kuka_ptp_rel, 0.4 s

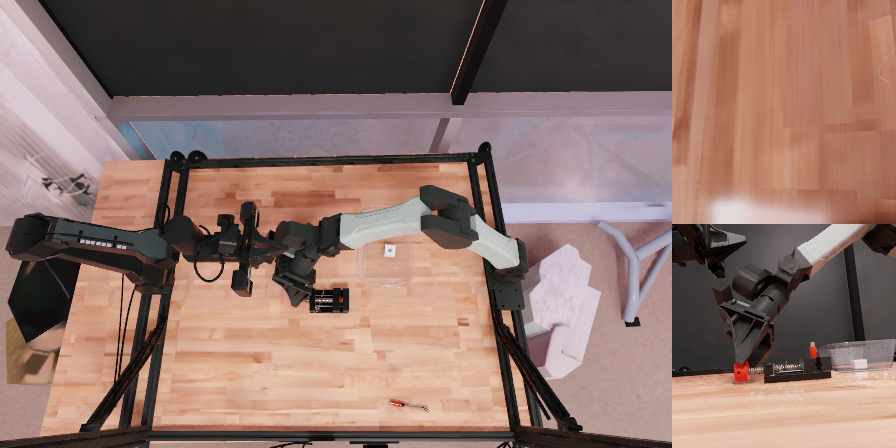R joints -4 135 100 -20 -30 15, 537 62 29, 53 47 -70, 1 -84 -55, 40. Camera 441 312 1067, 0 -40 -92, -100 1 0

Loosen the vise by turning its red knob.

PTP_REL {A1 4.18, A2 -1.54, A3 2.26, A4 -5.01, A5 15.93, A6 -4.34}
GRIP(41.2)
